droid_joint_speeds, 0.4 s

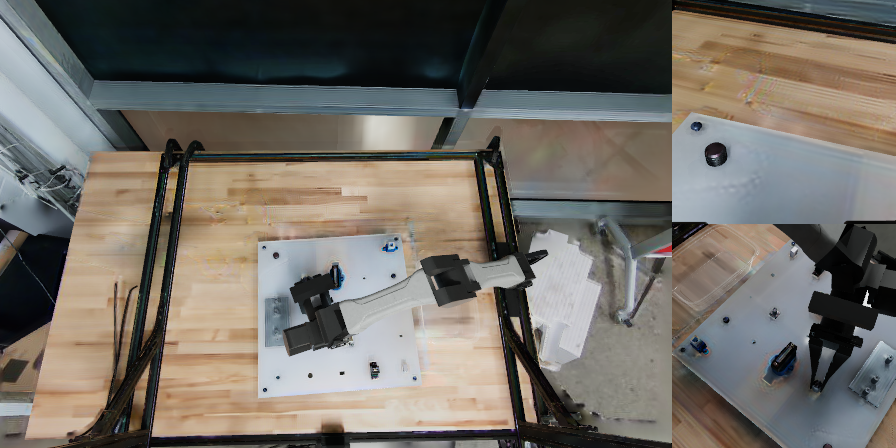R joints 18 144 119 -53 69 79, 526 16 44, 35 -87 -35, -93 -37 -1, 13. Camera 471 268 1065, -2 -37 -93, -100 1 2

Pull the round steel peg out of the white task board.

[0.00, -0.13, 0.02, -0.03, 0.00, 0.00, 1.00]
